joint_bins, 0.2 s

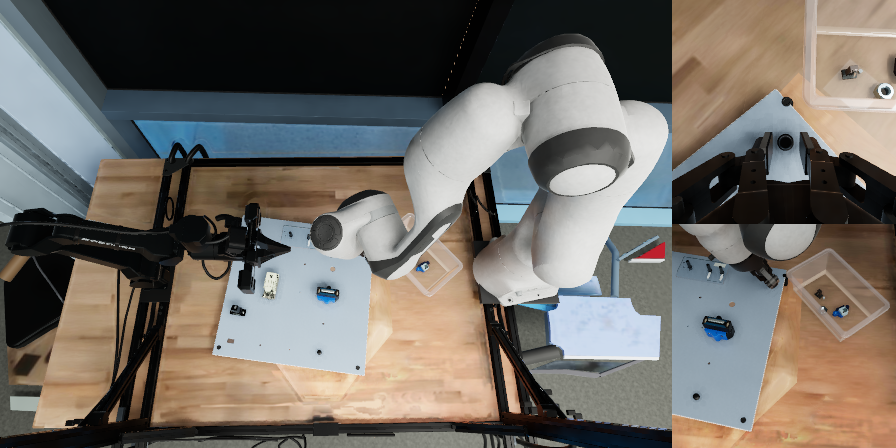R joints -17 13 13 -146 -30 140 115, 370 -64 61, -28 -26 -93, -67 74 0, 26. Camera 451 300 1072, -1 -39 -92, -100 0 1

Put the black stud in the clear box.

128 130 127 128 127 129 129 0
